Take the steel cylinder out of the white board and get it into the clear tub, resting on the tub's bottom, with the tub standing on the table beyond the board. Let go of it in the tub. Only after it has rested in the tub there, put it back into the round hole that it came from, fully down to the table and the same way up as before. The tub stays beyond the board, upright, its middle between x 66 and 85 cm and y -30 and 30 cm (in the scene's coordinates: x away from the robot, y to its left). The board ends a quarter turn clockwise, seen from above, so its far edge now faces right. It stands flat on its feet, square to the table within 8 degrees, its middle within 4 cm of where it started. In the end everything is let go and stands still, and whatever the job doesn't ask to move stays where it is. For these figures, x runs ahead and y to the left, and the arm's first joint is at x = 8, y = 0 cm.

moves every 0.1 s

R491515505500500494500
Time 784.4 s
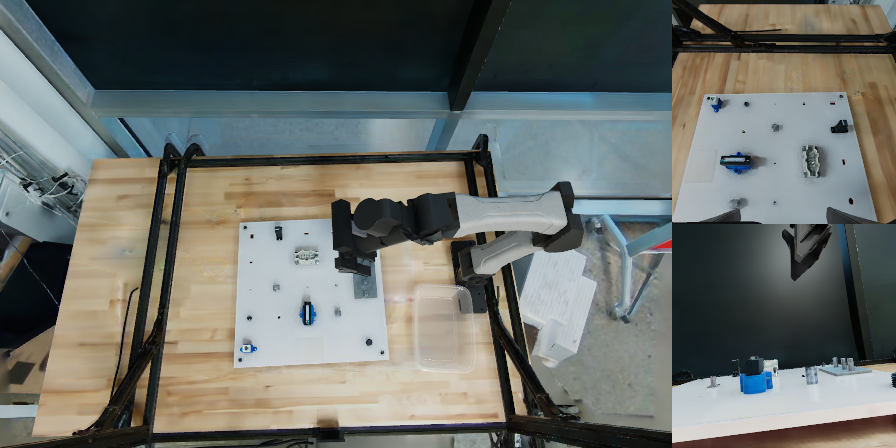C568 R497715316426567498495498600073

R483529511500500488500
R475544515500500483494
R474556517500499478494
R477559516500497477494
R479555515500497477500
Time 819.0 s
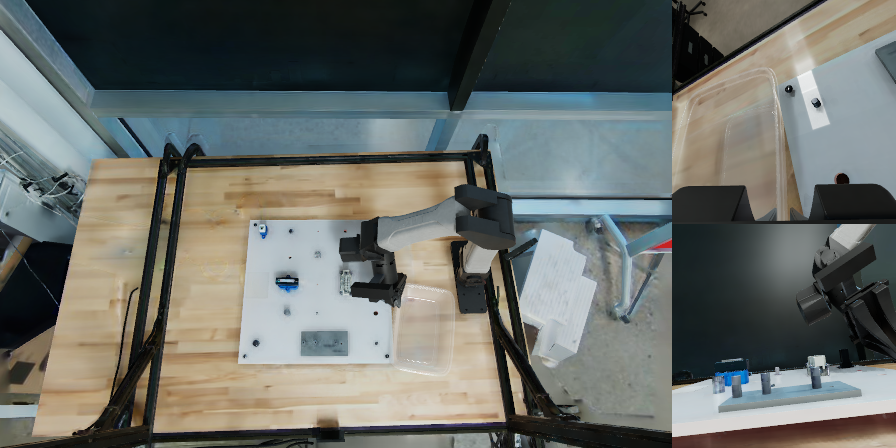C568 R534763297517565426411543517008

R500500500500500500490
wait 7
R500496500
R500492500
R500485500
R501479500
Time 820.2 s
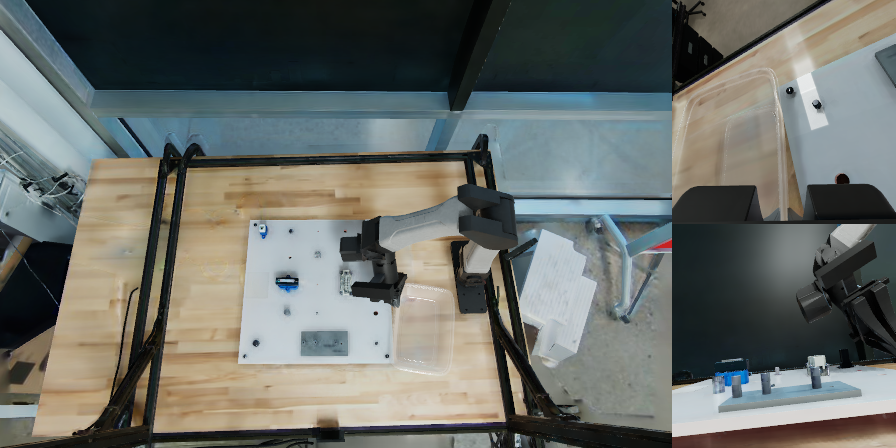C568 R534761297517565426411542517005

R501481500
R499486500
R499491500
R499493500
R499494501
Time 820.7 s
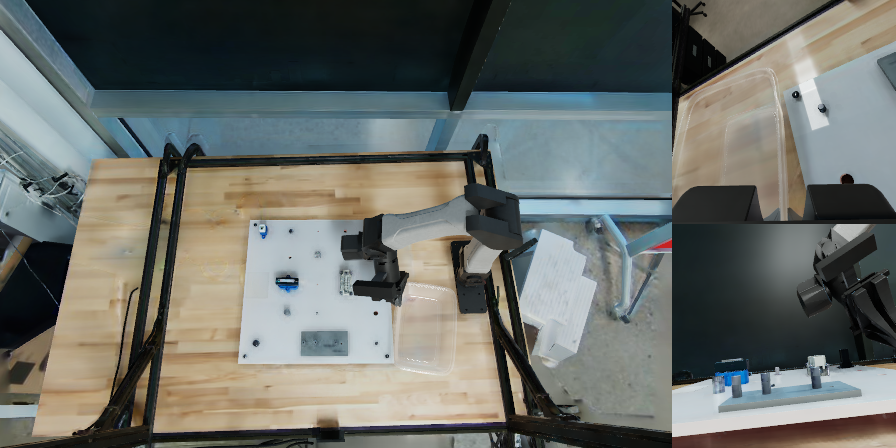C568 R535759297517565426411542517005

R498494501
R498495500
R499497500
hold
hold
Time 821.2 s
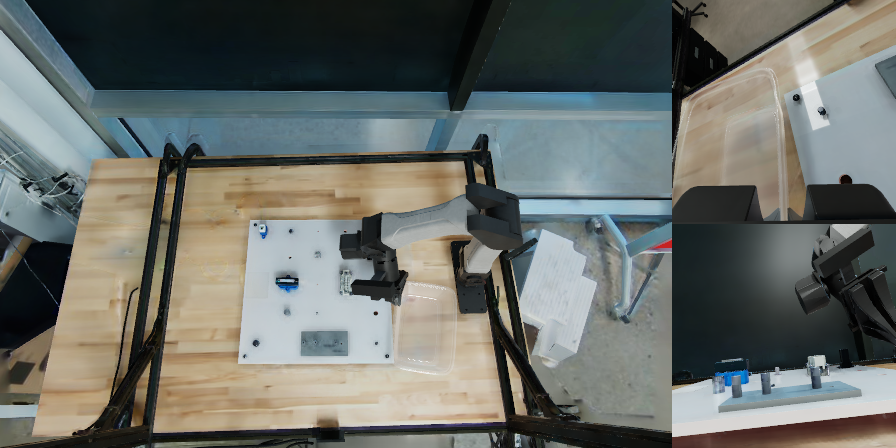C568 R534757297517565426411543517005

hold
hold
hold
R497486500500502500496
R495472500500504500496
R485459499500512500496
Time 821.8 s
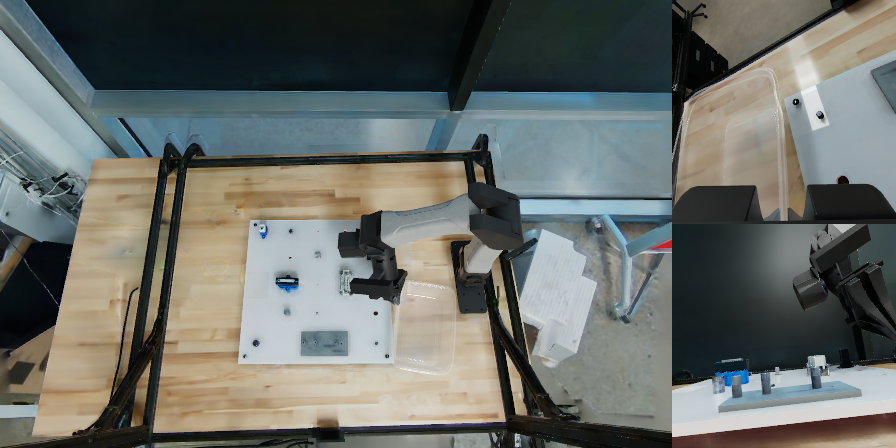C568 R532753297516566426411542518005

R478451498500519499496
R471459498499522497496
R466469500498522496496
R466480501498521495496
R461489505498522495496
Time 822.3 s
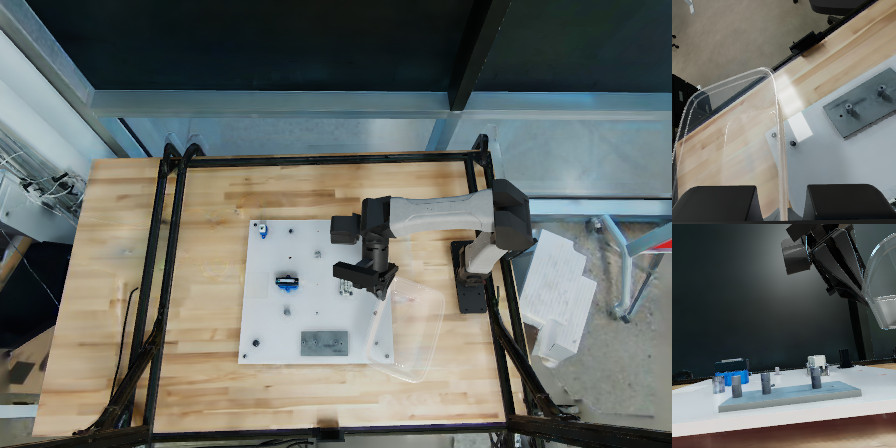C568 R521738297499567425416540537005

R455496508498523496496
R461502508498519497496
R458503510498518498496
R454503511498518499496
R446503513498519500496
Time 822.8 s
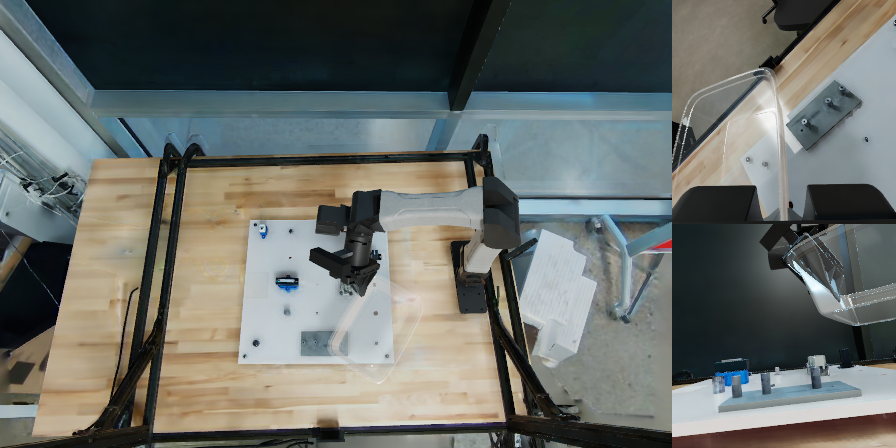C568 R508736299486566426427543553005

R457504511499515501496
R457505512499516500496
R455505514499517500496
R446505517500519500496
R455506516501516500496
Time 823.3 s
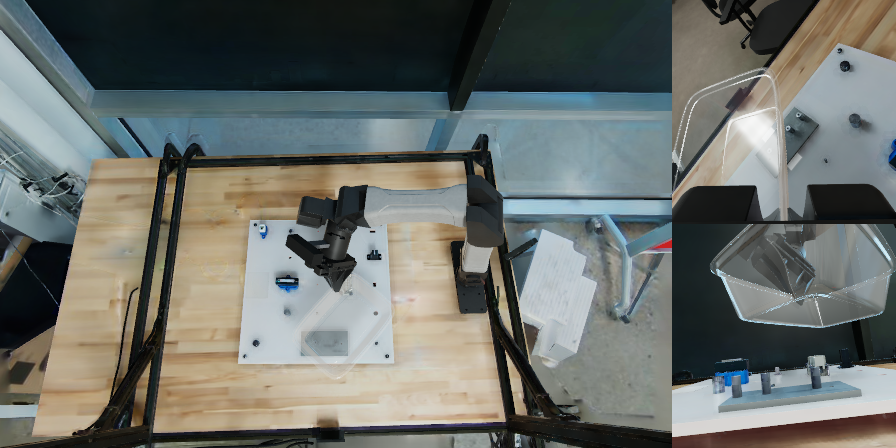C568 R493736301474565428437545564005

R455507517501516500496
R454508518502518500496
R447509521502520500496
R456509519502517500496
R455508520502517500496
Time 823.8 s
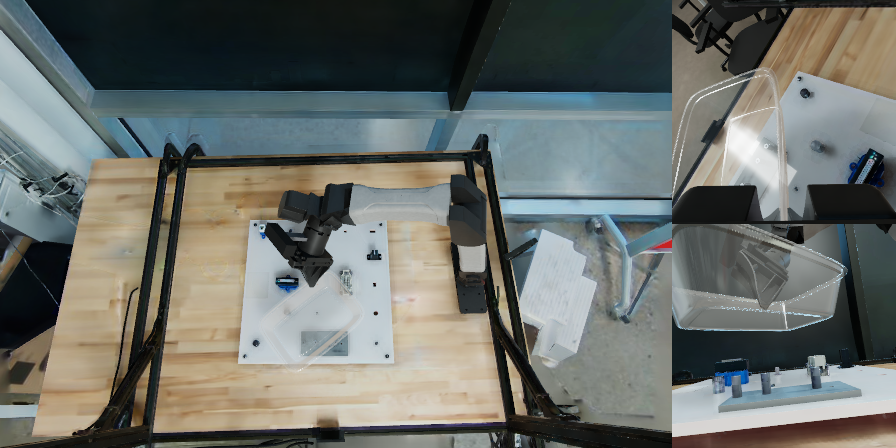C568 R479735304463565433448545573005

R452508521502518500496
R445508523502520500496
R456510520502517500496
R456510521502518500496
R455510522502519499496
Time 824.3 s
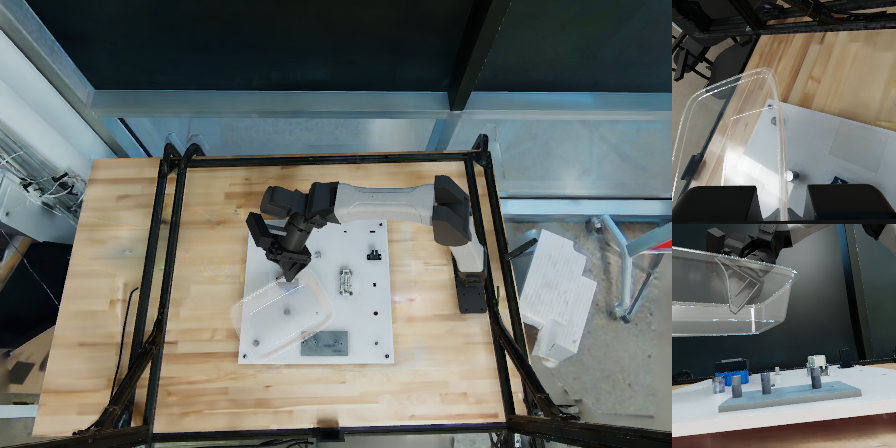C568 R465735308453565440461545580005

R445509524502521500496
R456510521502517500496
R457511521502519500496
R456511521501520499496
R451510521502521500496
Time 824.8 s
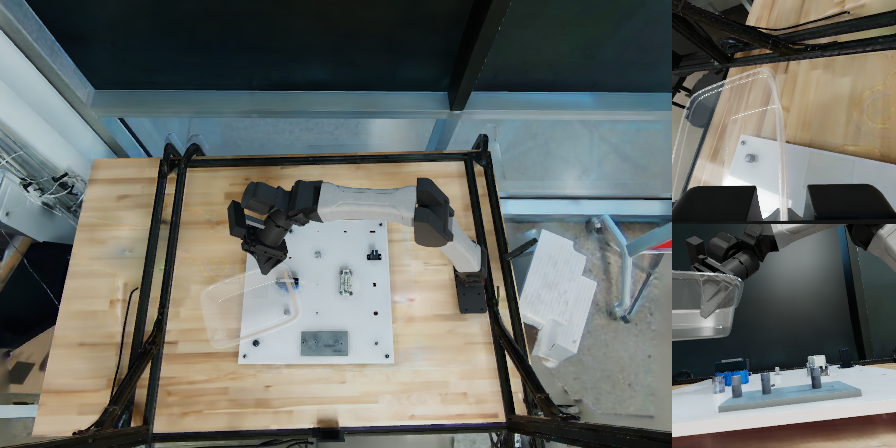C568 R450735312443566450476545586005

R447514520502522500496
R447519519501522499496
R460519516501518499496
R461525511501517499496
R462530507501517498496
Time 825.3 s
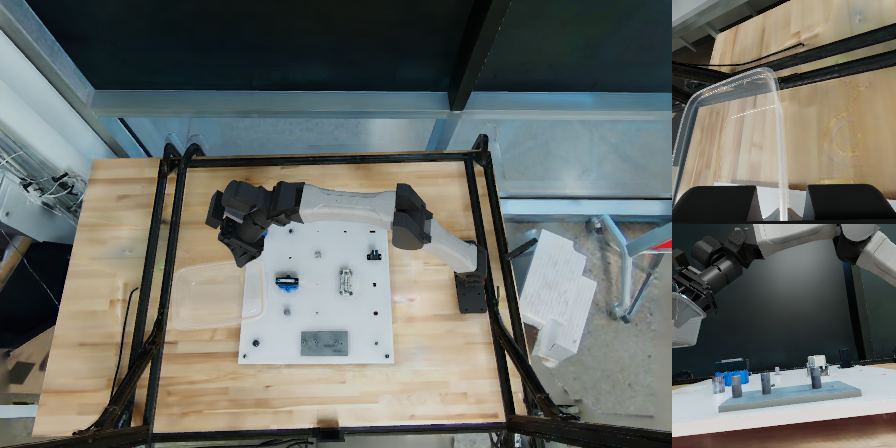C568 R436737317435566463493544590005

R462527506501515500496
R463534506501516499496
R464538507501517499496
R468533508501515500496
R476536508501511500496
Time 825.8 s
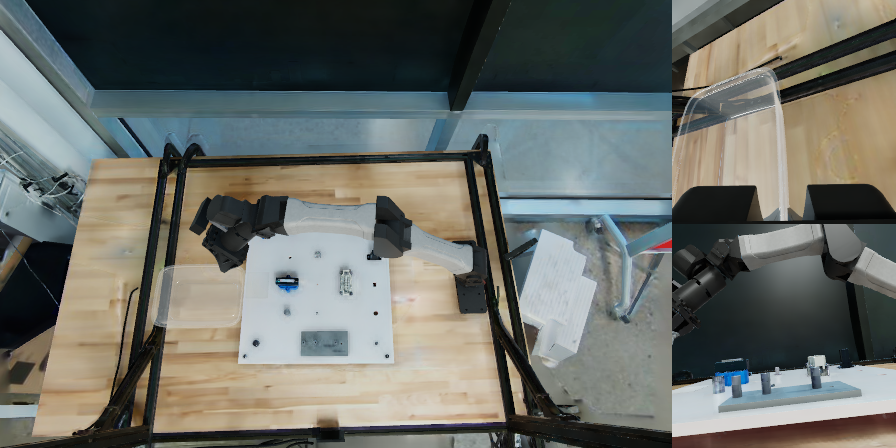C568 R425746317432567472506544590005

R484535508501508501496
R485533508501506502496
R488529507501505502496
R491529506501505501496
R491530506501504501496
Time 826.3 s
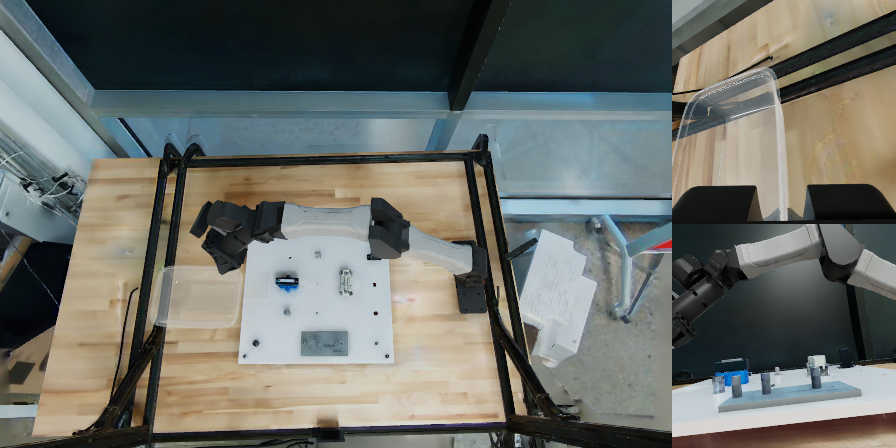C568 R423752317430566473508544590005

R493531506501504500496
R493528506501504500496
R493529506501504500496
R495531505501504499496
R496534505501504499496
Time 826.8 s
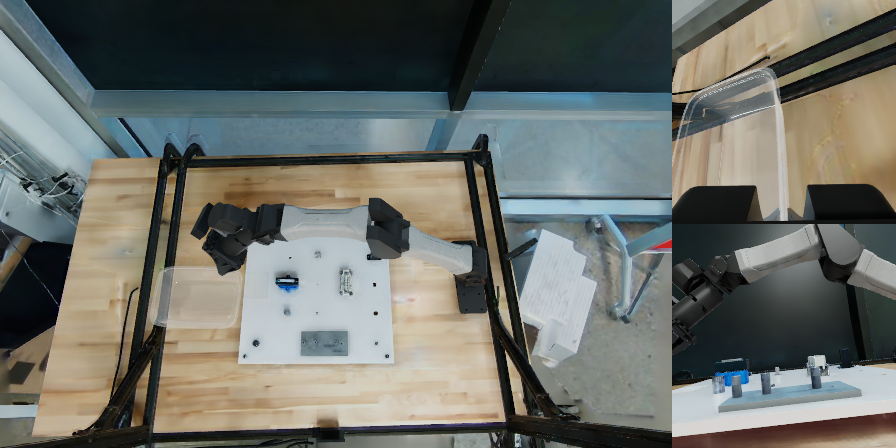C568 R422754317429565474507544590005

R496533505501504498496
R496528505501504498496
R495524505501504499496
R495522505501504499496
R495522505501504499496
R496523505501503499496
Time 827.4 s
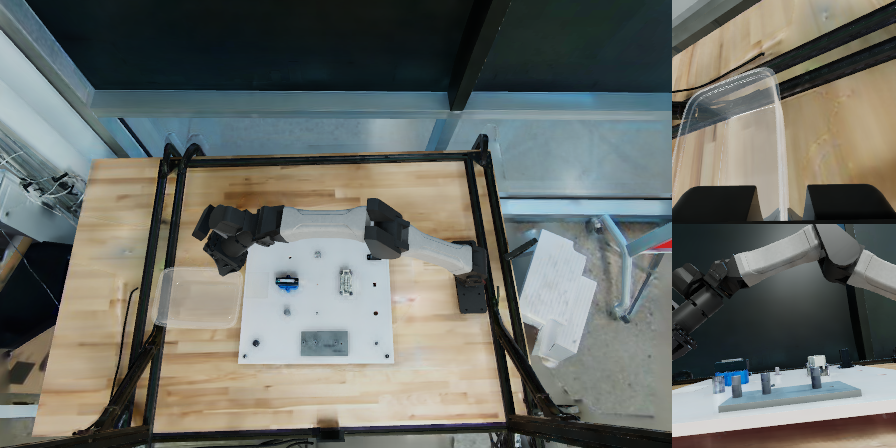C568 R422757317429566474508543590005

R497522504501503499496
R499517503
R501510502
R500502500
hold
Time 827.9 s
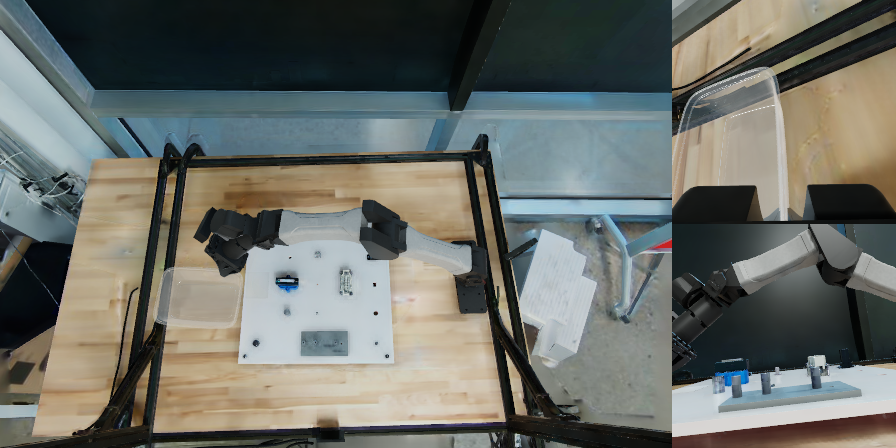C568 R421762319429566477511543590005

R501498500
R502498500
R502498500
R502498500
R502498500
R502499500
R502498500
R502499500
R502498500500500499532
R502499500500500499532
R502499500500500499526
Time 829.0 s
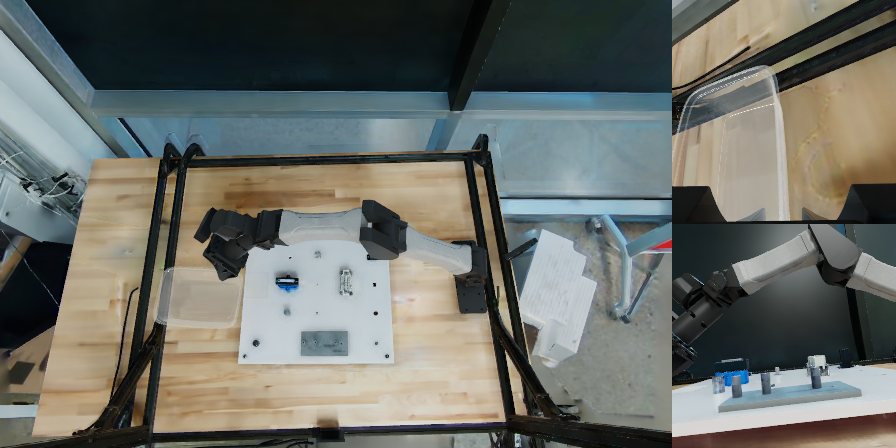C568 R421763319429567477511543590034

R501498500500500500505
R500497500
R500497500
R500497500
R500497500
R505477506
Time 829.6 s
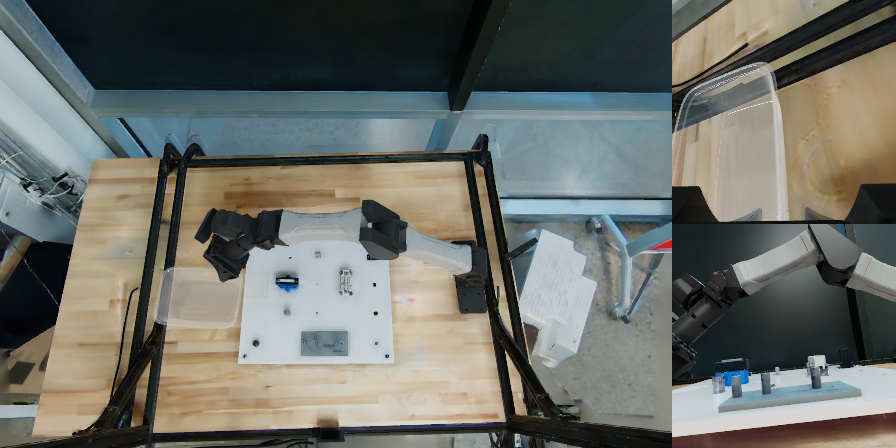C568 R421764318430567477511543590036

R510457513
R516438517
R519419519500499504500
R527423508507495509500
R536437494514489512500
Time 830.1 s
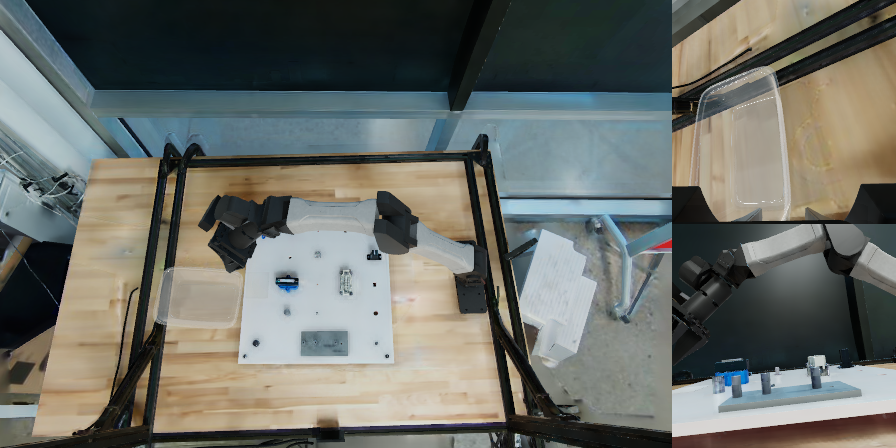C568 R431750321433571478514541590036

R546461476520485512500
R541478467523483514500
R535488462525482515506
R532489465525483516506
R528486472524485518506
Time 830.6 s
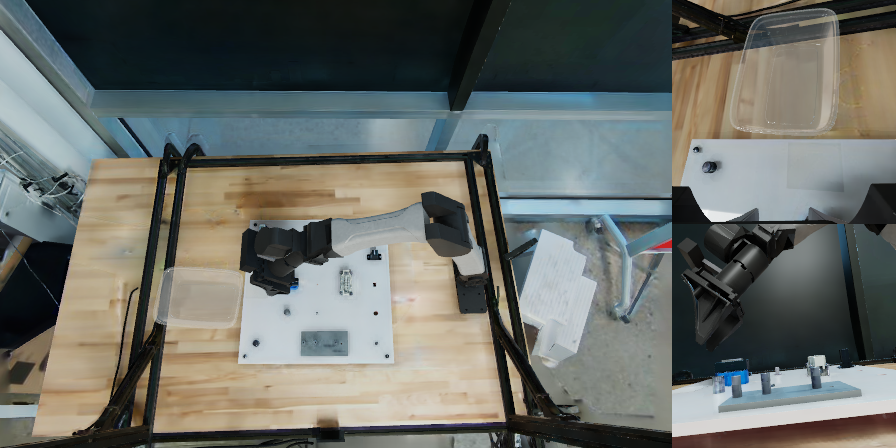C568 R456749305435574480491519598042

R526482476523486520500
R523489476516491518500
R522498475510495516500
R508497485505499513500
R495492495503500511500
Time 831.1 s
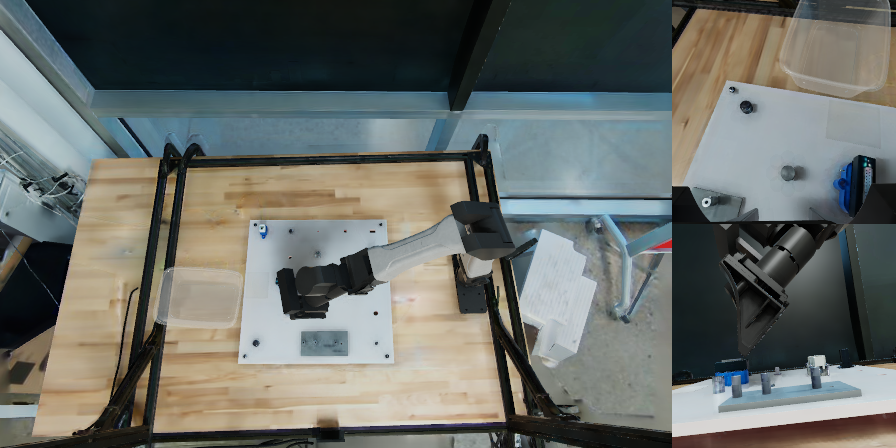C568 R473754294433572483478502597043

R483482502501501511500
R481479504500502511500
R485481503500501509500
R486482503500501508500
R489484502500500507500
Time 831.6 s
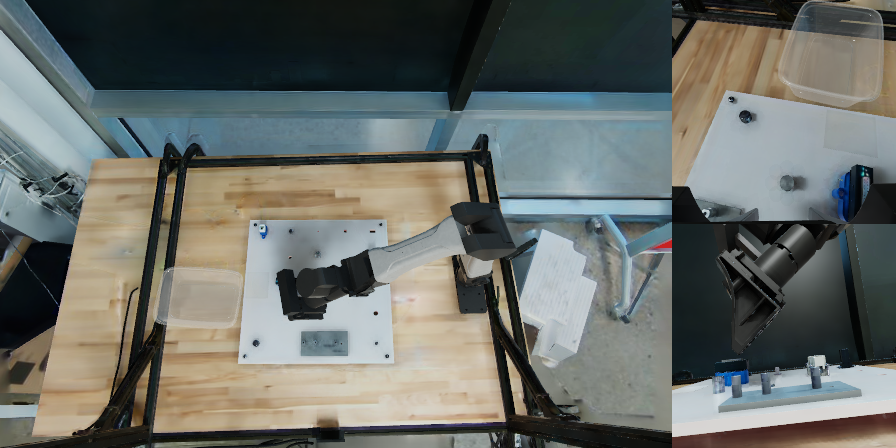C568 R470752294428568484479500598043

R491487502500500505500
R494490502500500504500
R496494501
R498497500
hold
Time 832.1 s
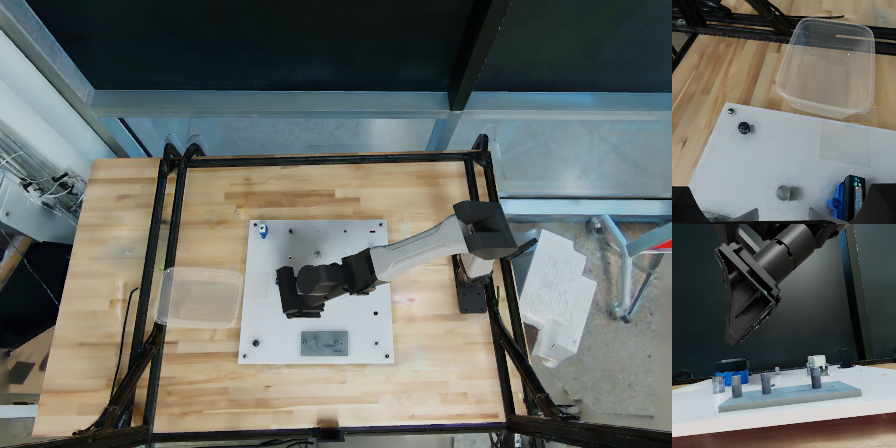C568 R469750294426565485479499598043

hold
hold
R495510499500500500495
R491519498500500500495
R489526498
R492529498
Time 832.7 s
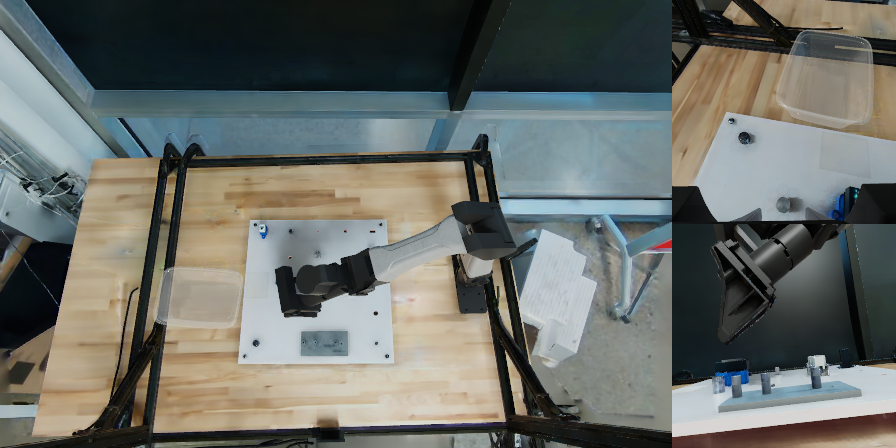C568 R466749294423562484479499598037

R495536499501500495494
R496536499501500495494
R496535499501500495500
R497534499501500495500
R498532500501500495500
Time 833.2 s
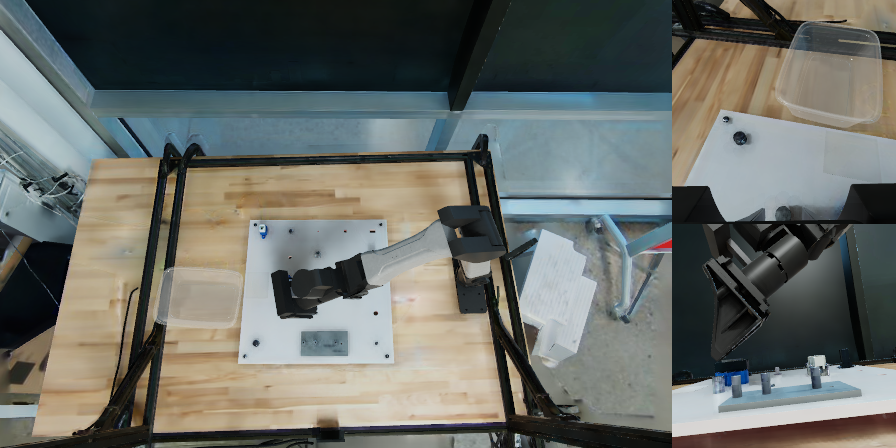C568 R464754293423562484479499598031

R498530500501500496500
R498530500500500496500
R499531500500500496500
R501530500501500495500
R503529500501500494500
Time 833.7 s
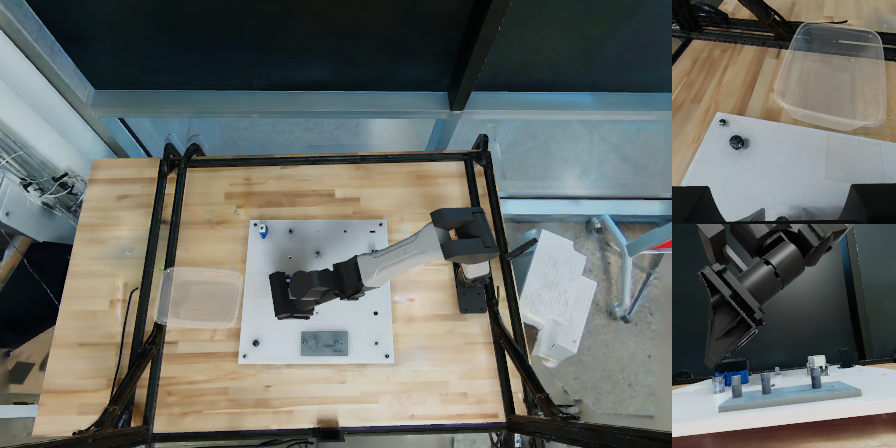C568 R462756293422561484479499598031

R504527500501500494500
R505526500501500494500
R505525500501500494500
R505526500501500494500
R505523500501500495500
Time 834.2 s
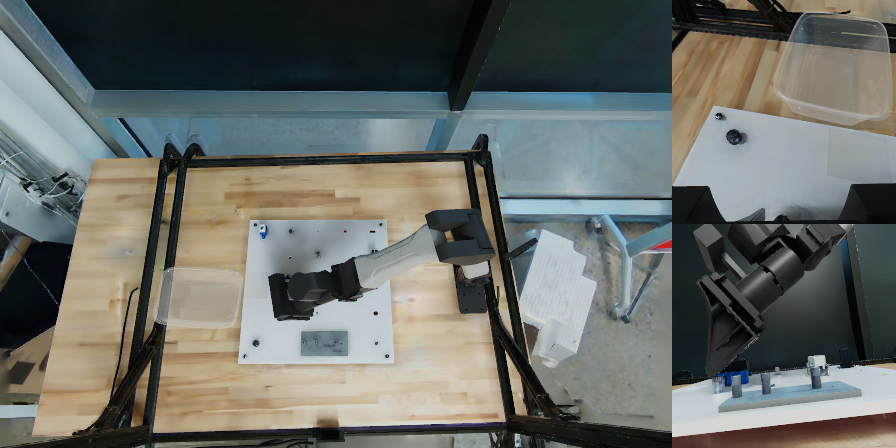C568 R462760293424563484479499598031

R504515500500500496500
R503506500
R502502499
R502502499
R502501499
R502501500
R502501500
R502501499
R502501500
R502501500
R502501500
R502501500
R503502499500499500494
R504503499500499500494
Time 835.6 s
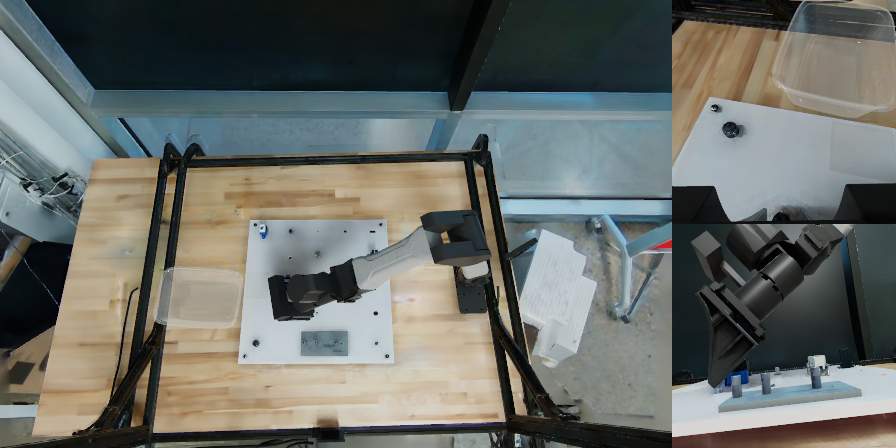C568 R463763293425565485479499598025

R503503500
R502501499
hold
hold
hold
R499498499
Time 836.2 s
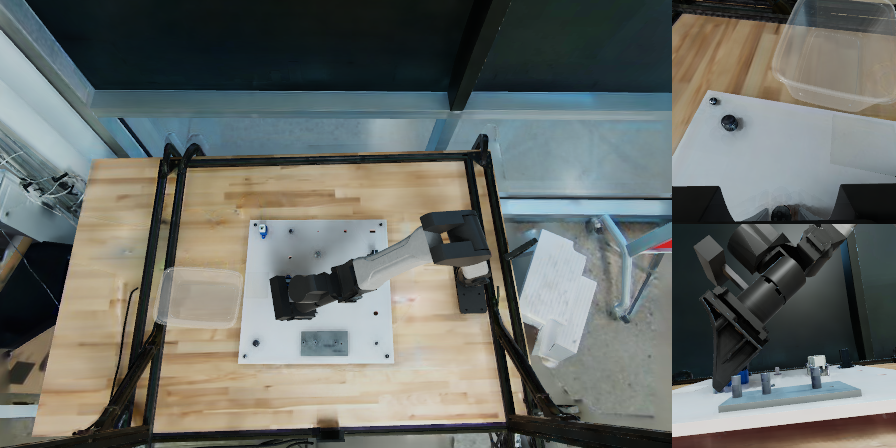C568 R464764294426566485479499598025

R499497499
R498497499
R499497499
R499498500
hold
